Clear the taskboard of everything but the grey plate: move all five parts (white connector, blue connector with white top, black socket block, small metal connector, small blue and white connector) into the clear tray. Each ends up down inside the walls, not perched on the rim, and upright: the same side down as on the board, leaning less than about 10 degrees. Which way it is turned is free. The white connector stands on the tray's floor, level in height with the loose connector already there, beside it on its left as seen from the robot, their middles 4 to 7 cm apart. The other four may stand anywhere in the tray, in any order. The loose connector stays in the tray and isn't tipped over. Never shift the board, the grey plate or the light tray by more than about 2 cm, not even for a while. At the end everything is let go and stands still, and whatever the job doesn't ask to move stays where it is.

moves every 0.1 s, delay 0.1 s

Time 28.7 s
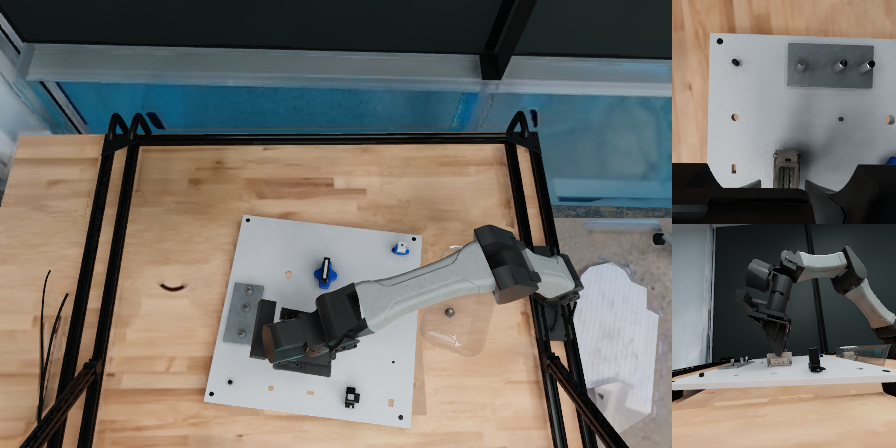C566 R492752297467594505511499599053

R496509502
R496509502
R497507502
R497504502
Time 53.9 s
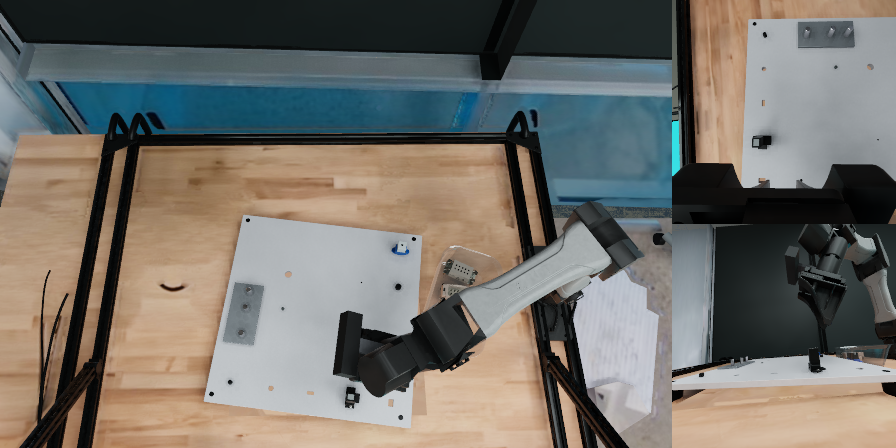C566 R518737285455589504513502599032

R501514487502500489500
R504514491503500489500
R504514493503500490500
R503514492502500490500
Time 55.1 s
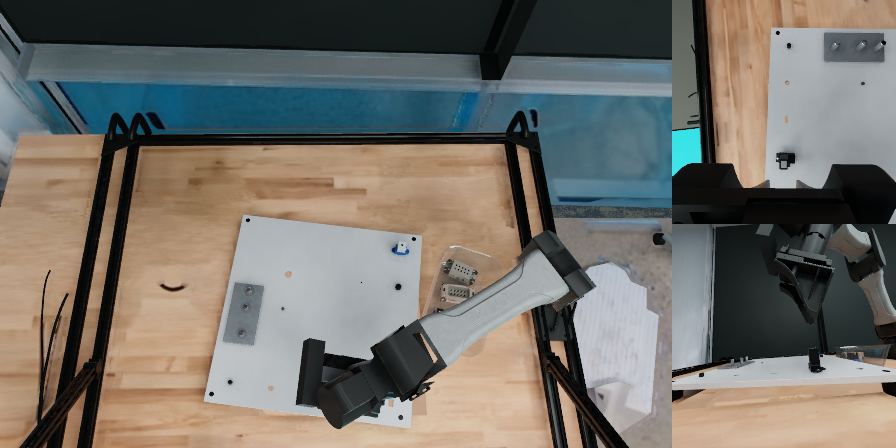C566 R509736277460592502511502599032

R511516500502501493500
R510516500502501493500
R510516499502501493500
R509515500502501493500
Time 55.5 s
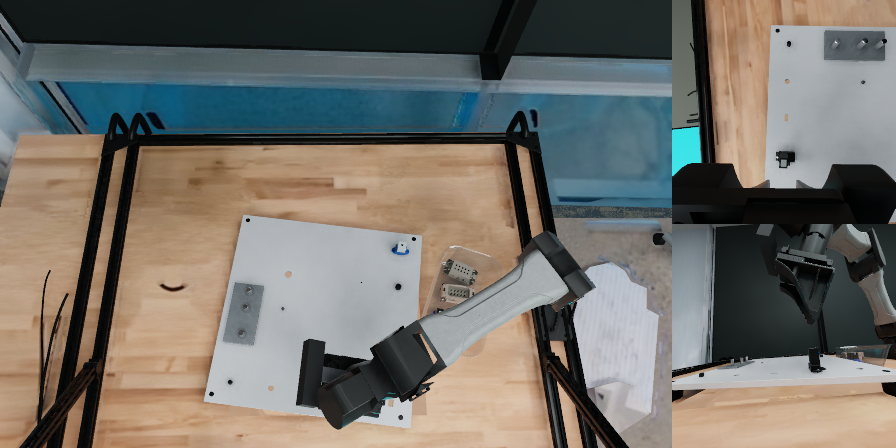C566 R509736277461592503511502599032

R508512500502501495500
R504505500
hold
hold
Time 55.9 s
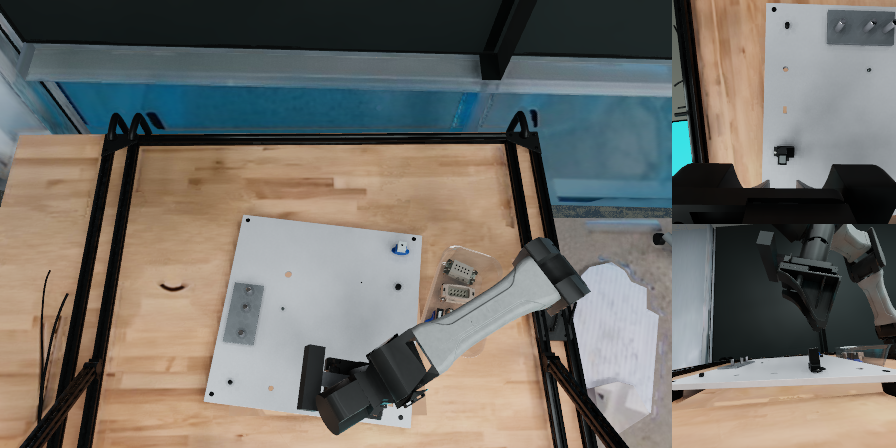C566 R512740276467594505511499599032

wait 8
R498504500
R496508500
R493517500499499500500
R491523500
R489528500
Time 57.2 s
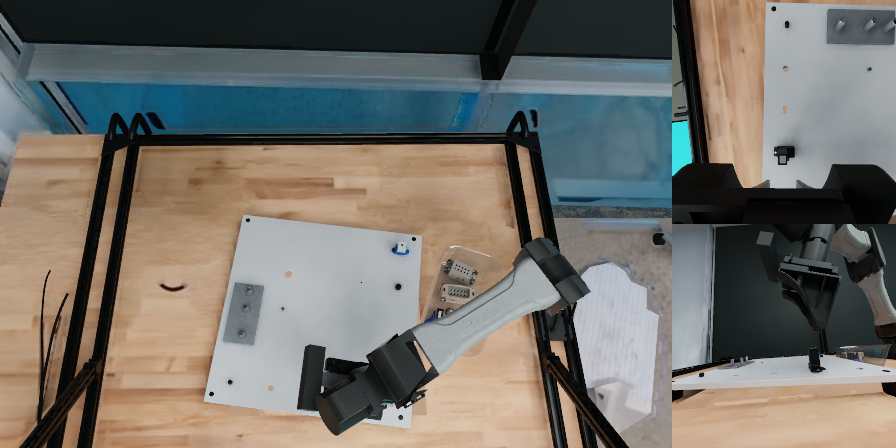C566 R512741276467594504512500599032

R490526500
R489525500
R489523502
R489522502
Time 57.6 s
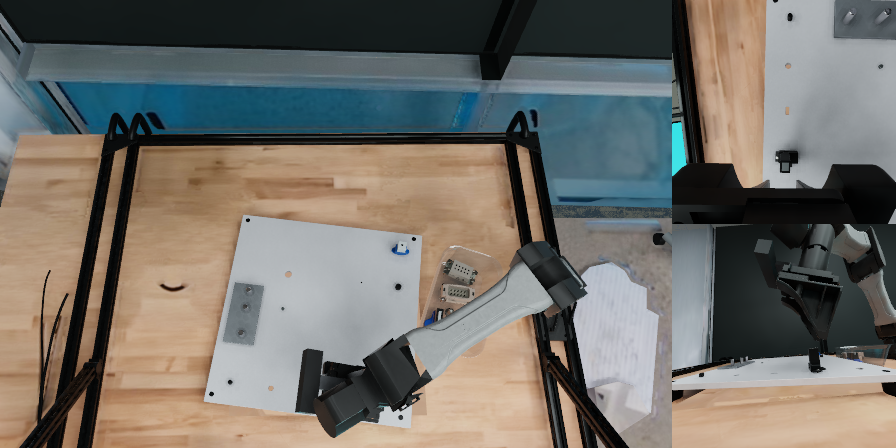C566 R511745275467594504512500599032

R490522503
R490522504
R491519505
R491518505
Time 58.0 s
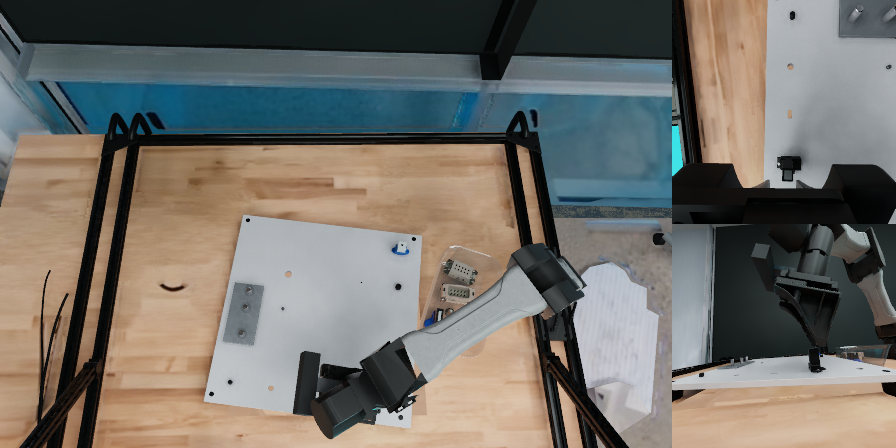C566 R510748275467594503512500599032

R492518505
R493517505
R494516505
R494515505
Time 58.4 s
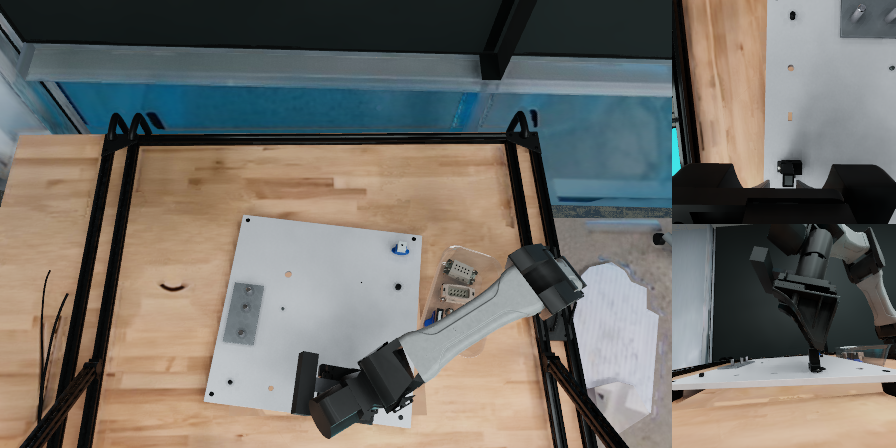C566 R509749275466594503512501599032

R494514505
R494514506
R494514505
R496512505
R497508503
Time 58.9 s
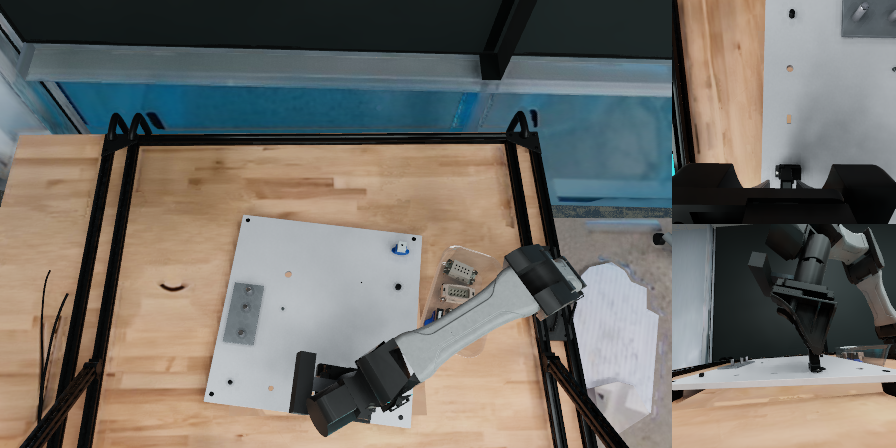C566 R508752276467594504511500599032

R499502500
R499499498
R500498499
hold
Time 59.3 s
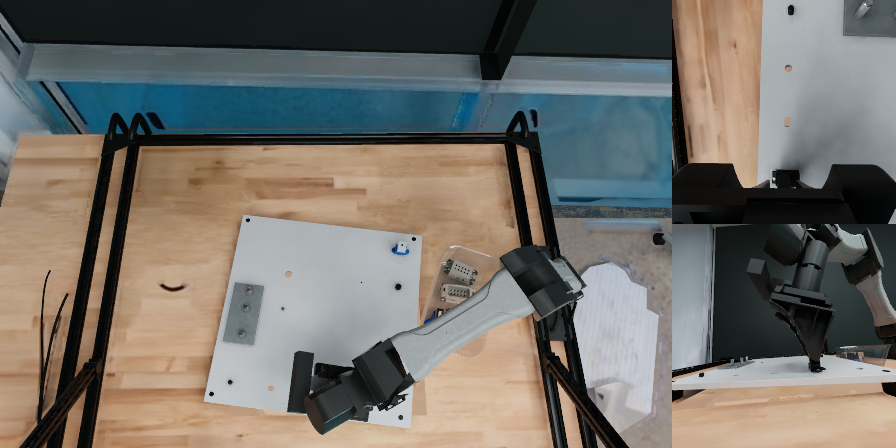C566 R507753276467594504511500599032

hold
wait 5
R501498500500499501474
R501498500500499501474
R500498499500499501486
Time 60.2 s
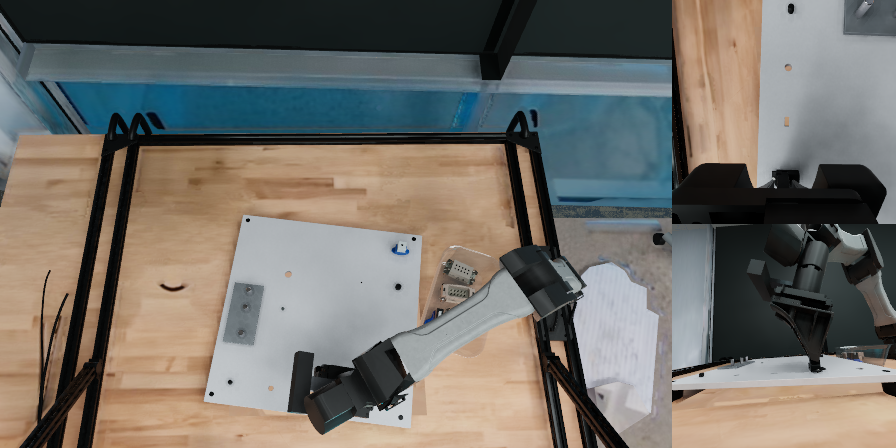C566 R508754277467594504510500599006

R498496499
R498496499
R498496499
R498496499
R499491501
R499486502
R507472507500502501490
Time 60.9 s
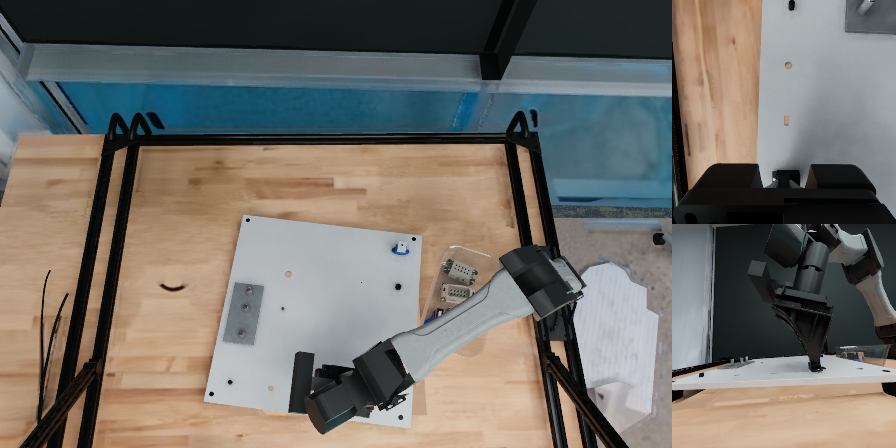C566 R508754277467594504510499600011

R514458513
R524453520500504501490
R532455527501505501490
R537466531502507499490
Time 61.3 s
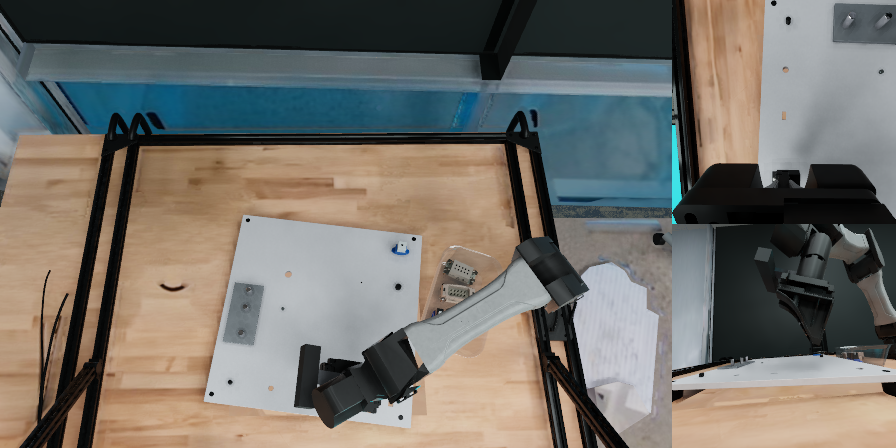C566 R511742279463593501510502599011

R541484536503508496490
R542496538504510495490
R543501539504510495490
R530498530503509497490
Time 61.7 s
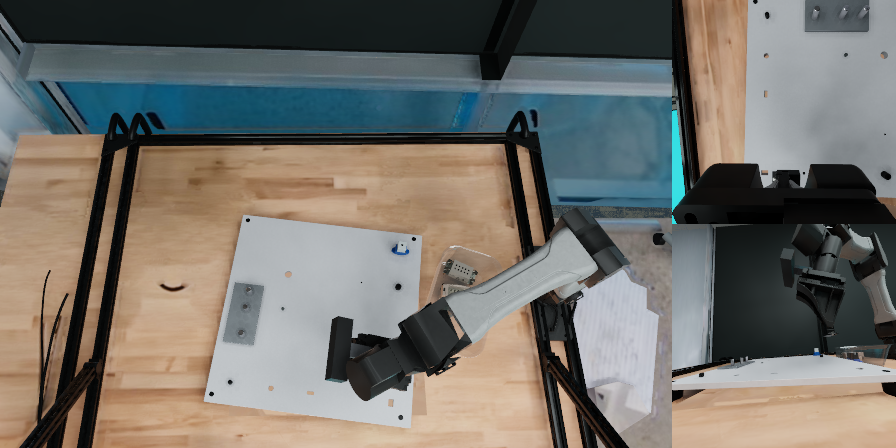C566 R525739288466594504514501599011

R528496528503509500490
R529496529502510501490
R536499534503511500490
R525497528502510501490
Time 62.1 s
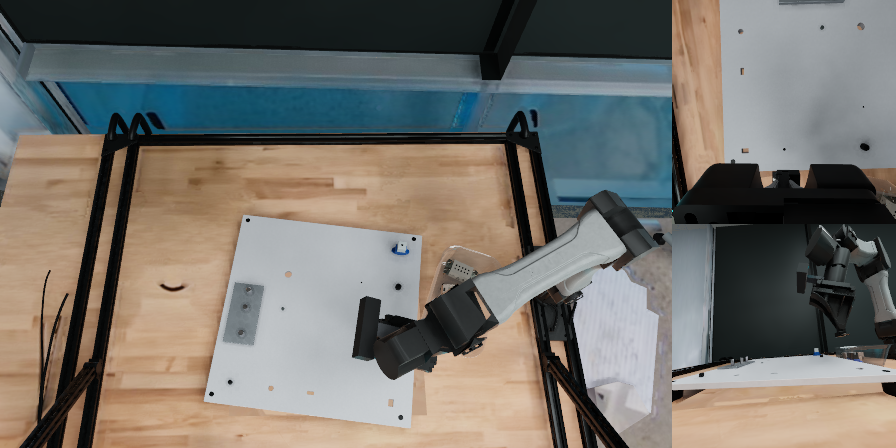C566 R536738295468594506518500598011

R523497527502510502490
R527499529503510501490
R534501533503510500490
R526499527503509501490
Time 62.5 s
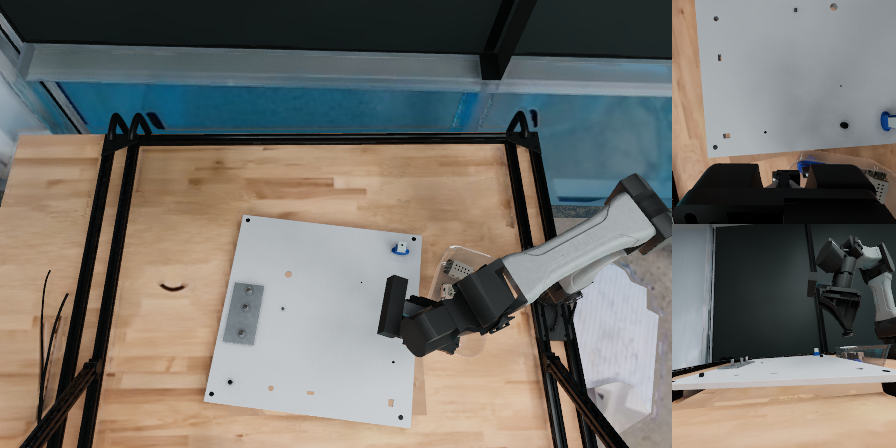C566 R545738301467594507523501597011

R527500528503509500490
R531502530504509499490
R538505534504510497490
R539509534504509497490
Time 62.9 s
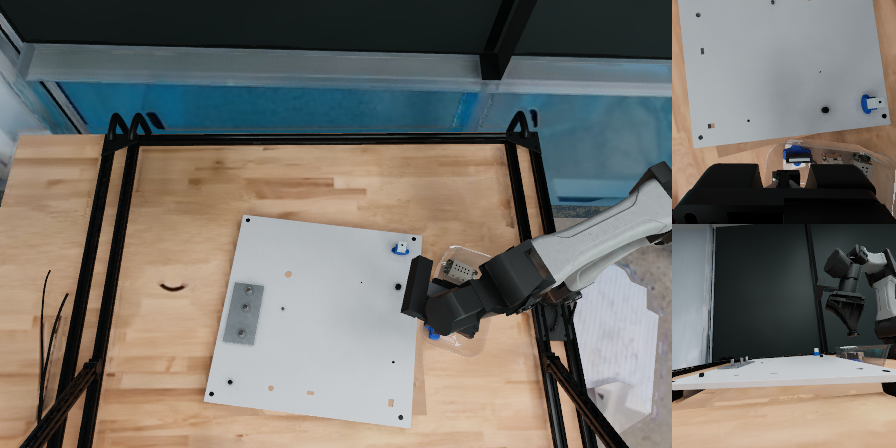C566 R552737307465593508527502596011

R538515532504508497490
R530525526504506496490
R521532519504505496490
R509533512504504497490
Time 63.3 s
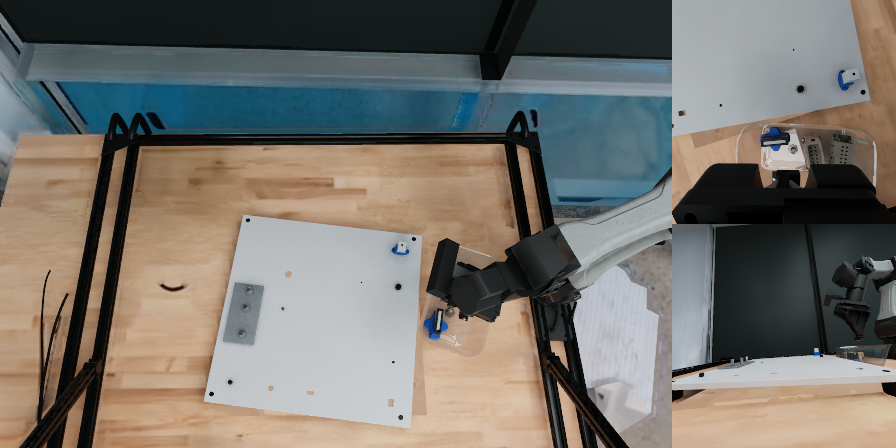C566 R563742314466594510532501595011

R500529506503503500490
R493520503502503503490
R490517502501503503490
R491515503502503503490
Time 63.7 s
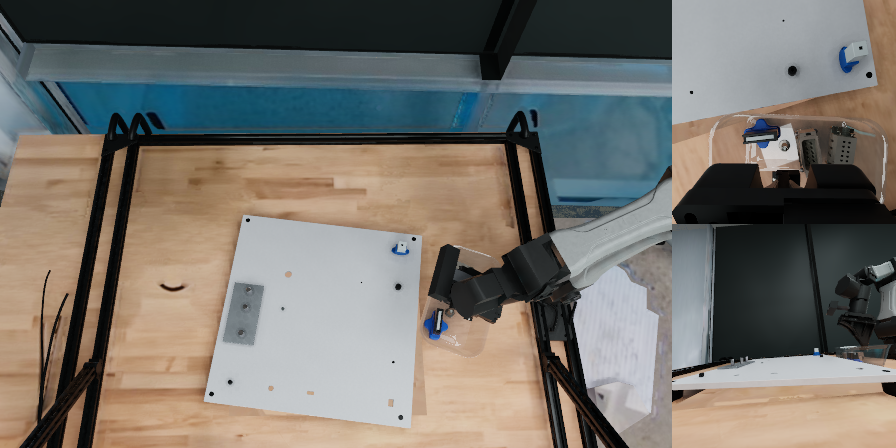C566 R566751316469595511532499595011

R493515503502502502490
R495514504502503501490
R496512503
R497511501501502500490
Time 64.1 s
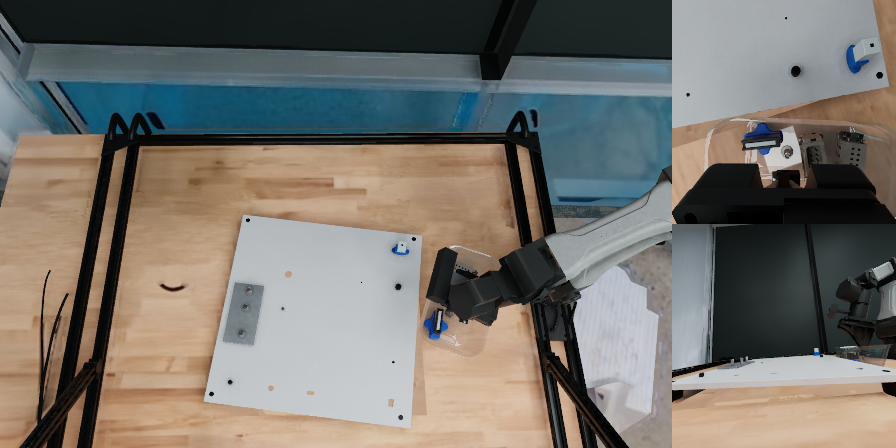C566 R565755315467594510532501595011

R498511499
R500511498500501499490
R500509499
R500506499
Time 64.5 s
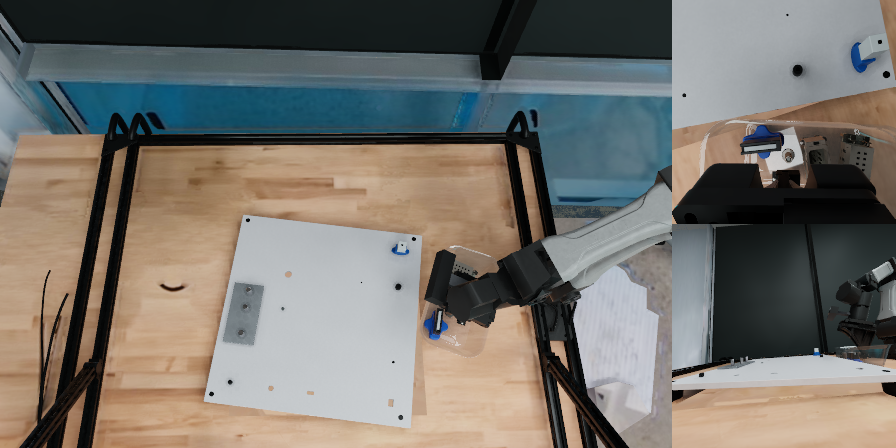C566 R564757315467594510532501595011

R500505499
R501505500
R501505500
R502505500501502498490
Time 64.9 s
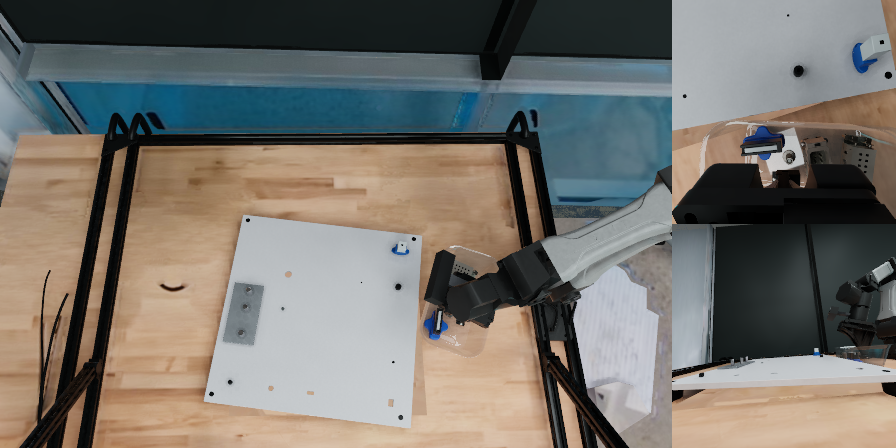C566 R564757315466594510532501595011

R502504500
R501502500
hold
hold
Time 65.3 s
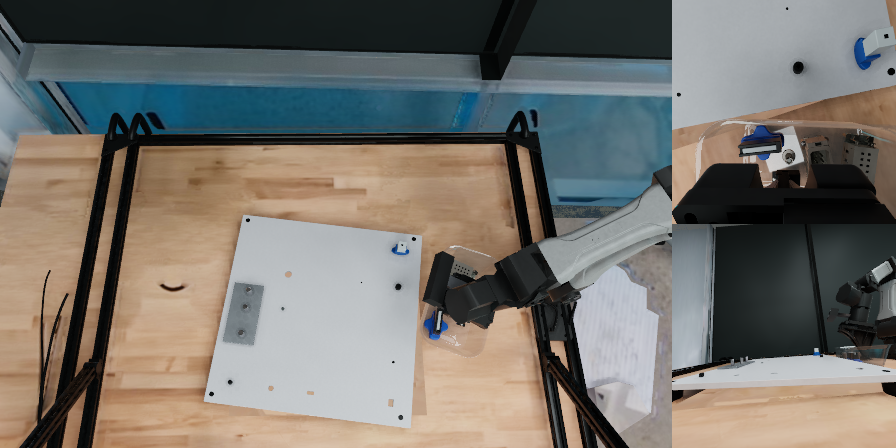C566 R564758315468594511533501594011

hold
R500500501500500500514
R500500501501500500511
R500500501501500500510
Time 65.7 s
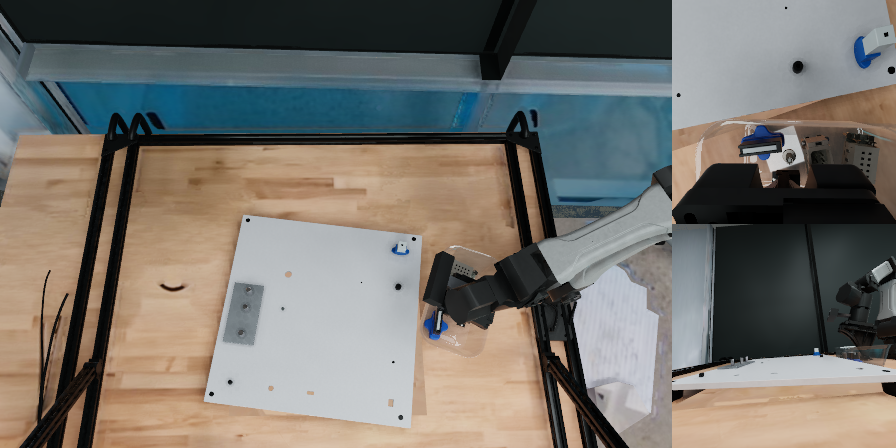C566 R564758315468594511534501594019

R500500501500500500495
hold
hold
hold
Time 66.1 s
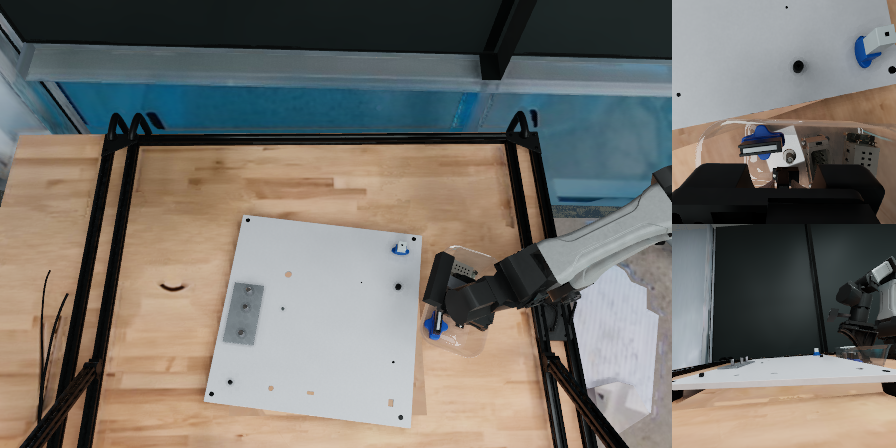C566 R565758314468594511534501594020

hold
R501493501
R501487500
R500472504
R498456508
R488452517500498501516
R485458526501496501516
R490471529501493498508
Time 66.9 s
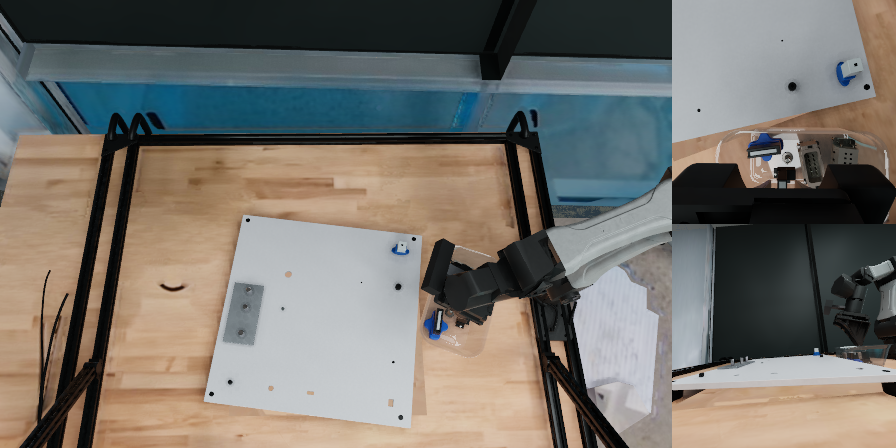C566 R560748318465593512536502593034

R491482530501489496500
R487488529501486496500
R481491530500484498500
R483492520499485500500
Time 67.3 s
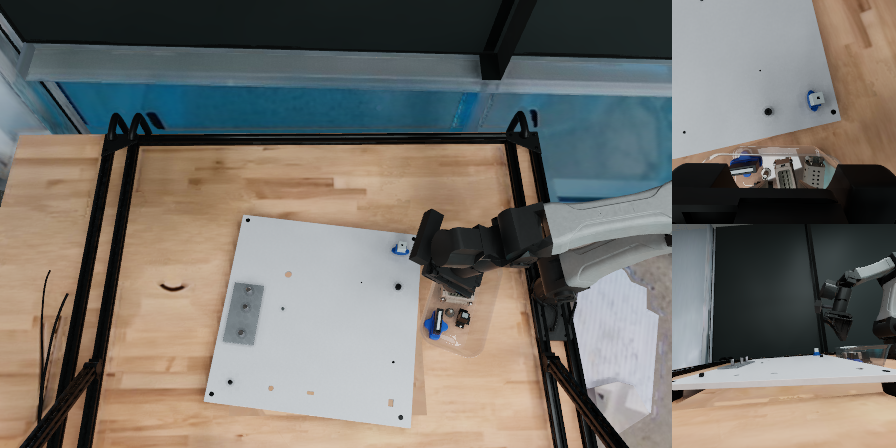C566 R556744331467593514534498594036

R476490520499484503500
R470489521499484505500
R466488524499486506500
R468488522499487507500
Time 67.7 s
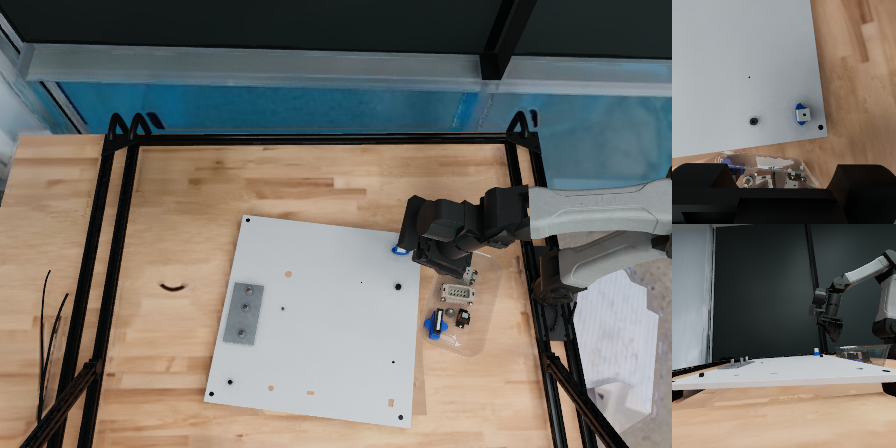C566 R552744338468594511526498596036

R474489513499488507500
R477489510499489506500
R479490509499491506500
R479490510499492505500
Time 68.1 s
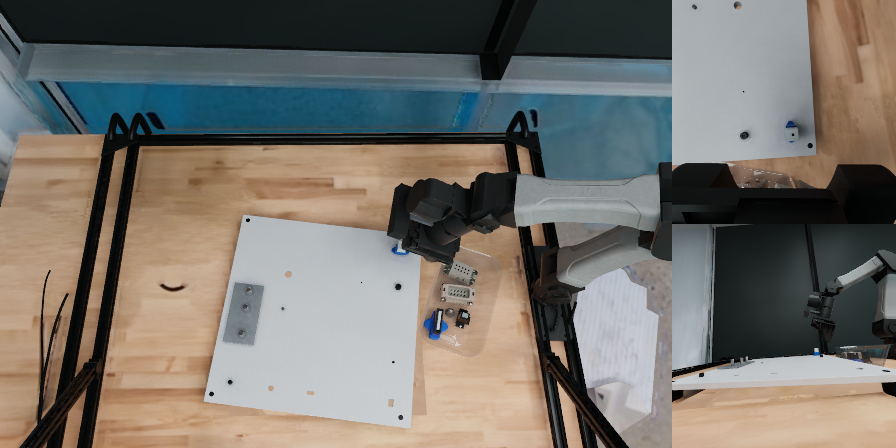C566 R547744344466593508519498598036

R481490509499493506500
R481490508498493505500
R482490507498494505500
R482490507499494505500
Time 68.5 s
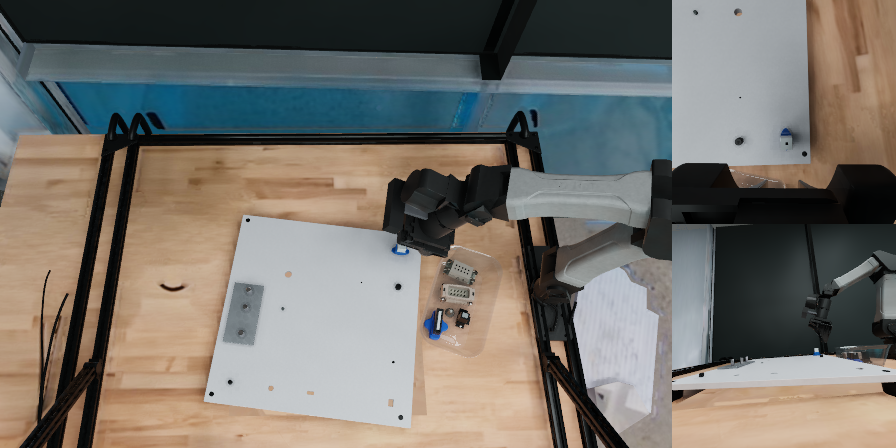C566 R545743347464593507516499599036

R483490507499495505500
R485490505499495505500
R486490504499496505500
R488491502499496505500
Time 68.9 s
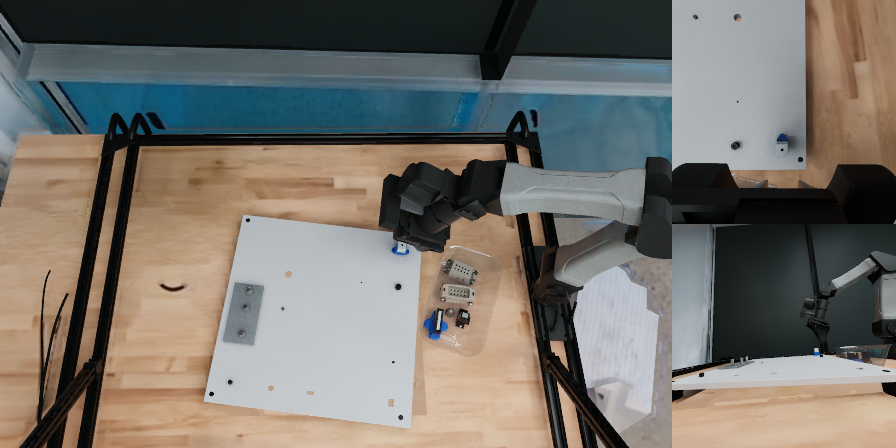C566 R543743349464593506514499599036

R489491501499497504500
R489491501499497504500
R489491501499497504500
R491492501499498504500
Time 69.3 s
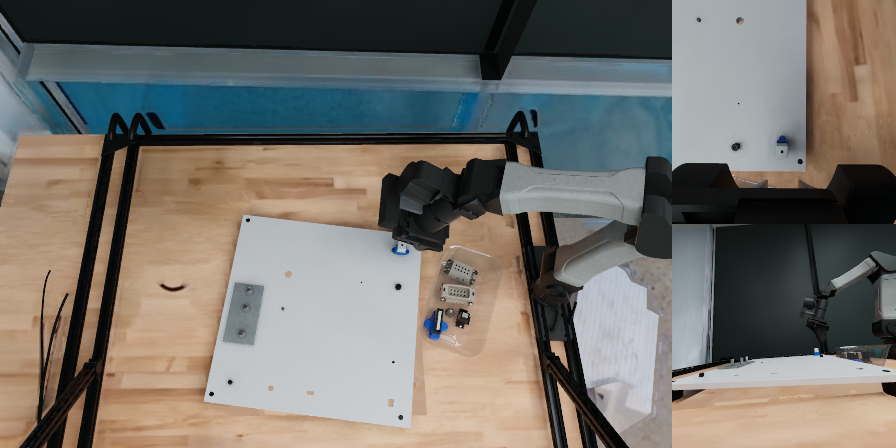C566 R542743349462592506513499599036

R495495500
R498499499
hold
hold
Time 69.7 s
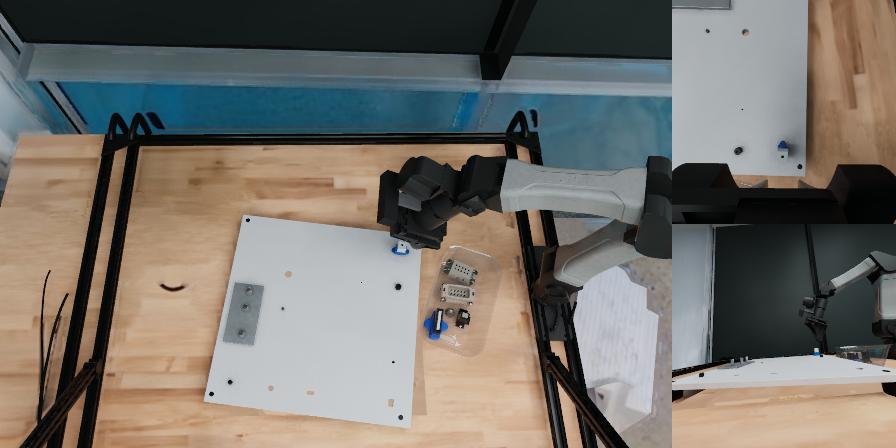C566 R541741349460591504511500599036

hold
R498504500
R495509500
R492517500500499499500
R492523500
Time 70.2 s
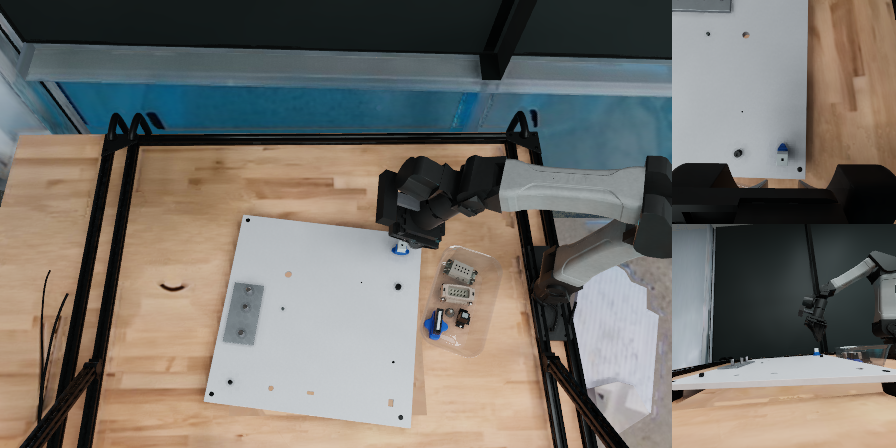C566 R539742350459591504511500599036

R493525499
R497521498
R500521497
R502520496
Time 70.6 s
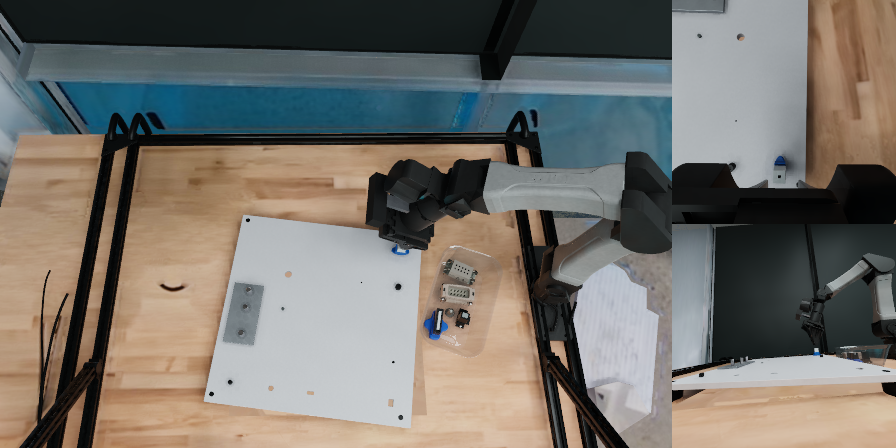C566 R535746351458591505511500599036

R503520496
R504520495
R504519495
R505517495
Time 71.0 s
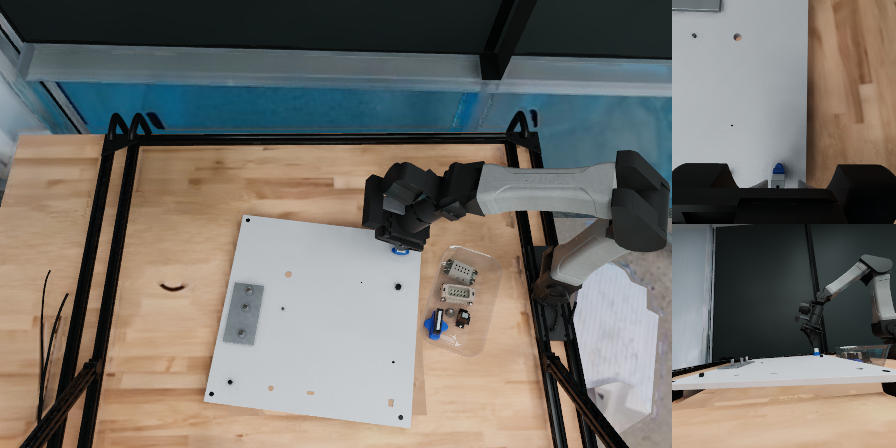C566 R534749351458590505511500599036

R506516494499499497500
R506516494499499497500
R507515494499499497500
R508514493499499496500
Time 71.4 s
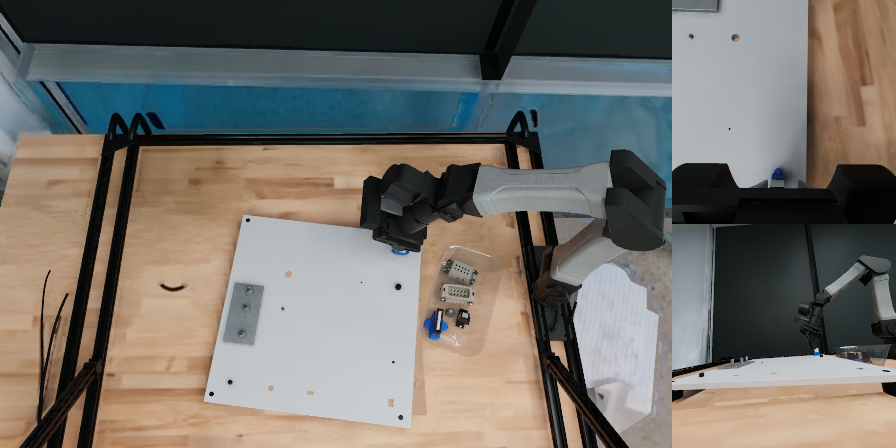C566 R533751352457590505511500599036

R509513493499499496500
R509512493499499496500
R510512493499499496500
R510512493499499496500
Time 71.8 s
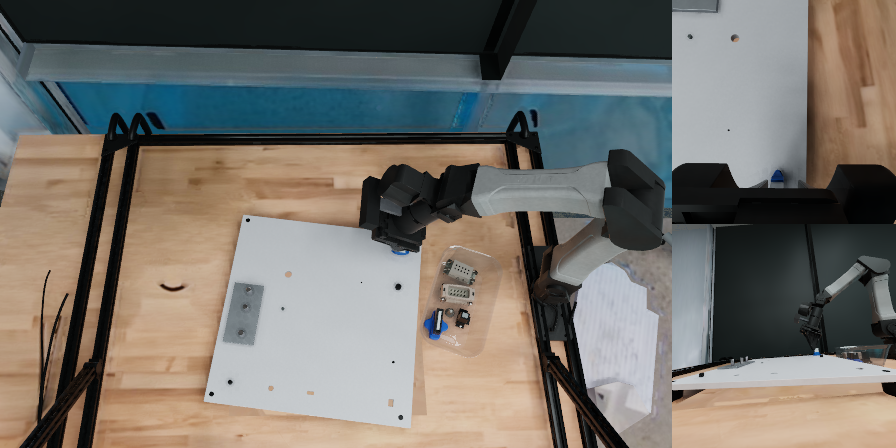C566 R533751352457590505511500599036

R509510494499500496500
R505506497
R502502499
R502501500
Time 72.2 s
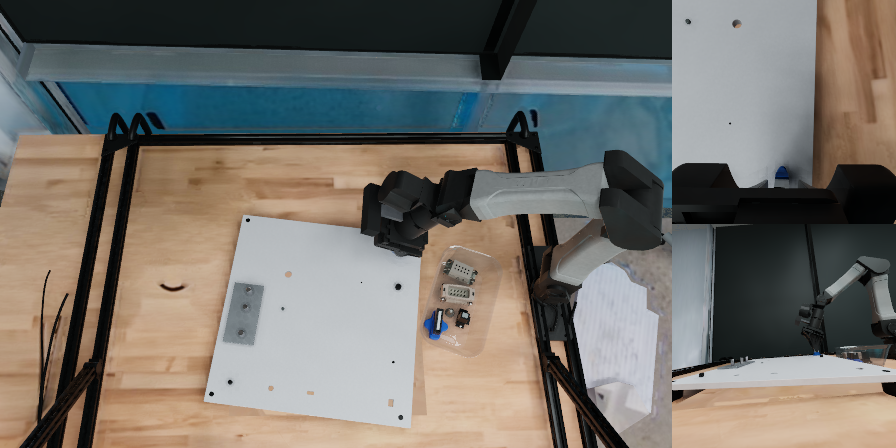C566 R534754350459591504509500600036

hold
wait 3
R501499500500501500471
R501499500500500500471
R501500500500500500484
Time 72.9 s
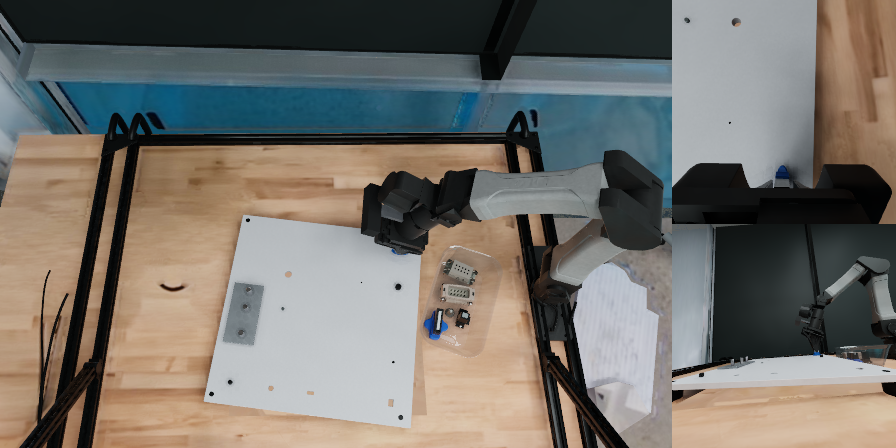C566 R535754350460591504510501600014

R501499500500500500495
R500499500500500500495
R500499500500500500495
R501494499
R502490498
R506475491
R511461484501500500490
